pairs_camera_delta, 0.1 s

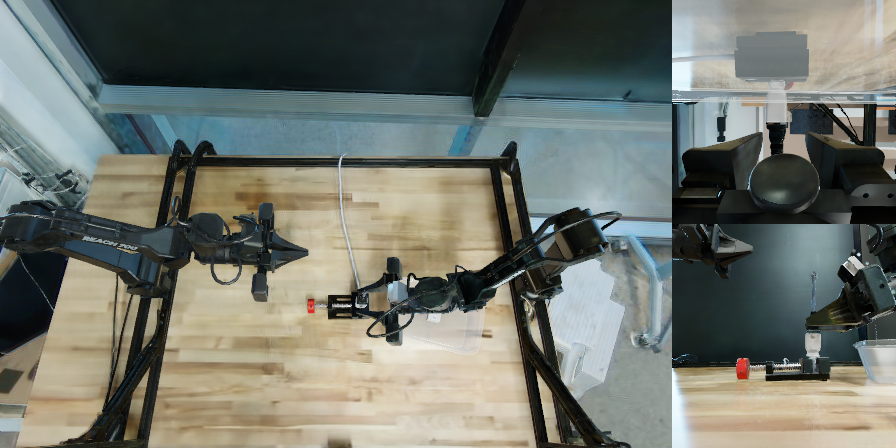R 59 175 961, -95 7 31, -7 91 -42, 44. Camera 1039, 0 -42 -91

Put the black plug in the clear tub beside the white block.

position x=+1 y=+1 z=+2 rotation rx=+0.0 ry=+0.1 rz=+0.0 grip=-1
